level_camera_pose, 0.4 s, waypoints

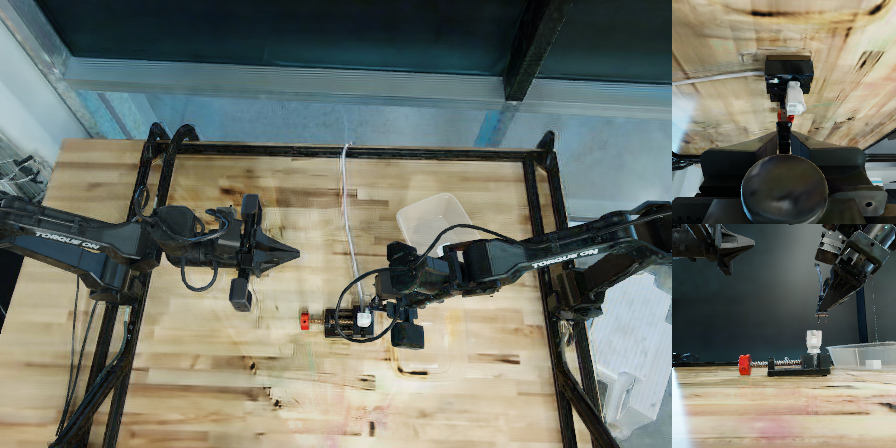R 74 900 256, -62 78 -1, 0 -2 -100, 12. Camera 1024, 0 91 42, 100 0 0
R518725314438578499500498400012

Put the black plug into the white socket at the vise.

R516726312437578498500498400000
